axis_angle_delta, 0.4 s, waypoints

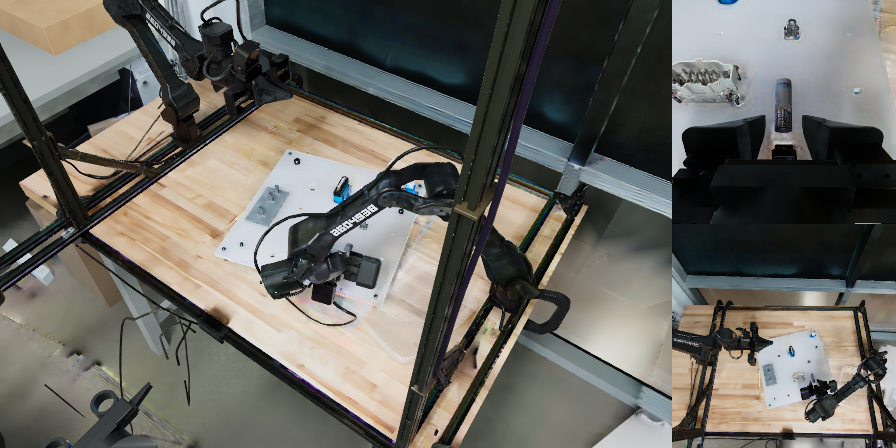R 324 114 47, 18 -68 -71, -97 -26 0, 33. Camera -58 674 903, 39 -55 -74, -81 -58 0

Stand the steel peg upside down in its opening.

position: -0.3 -0.4 4.2; rotation: 0.62 -0.55 -0.57 13.5; gripper: 3.4
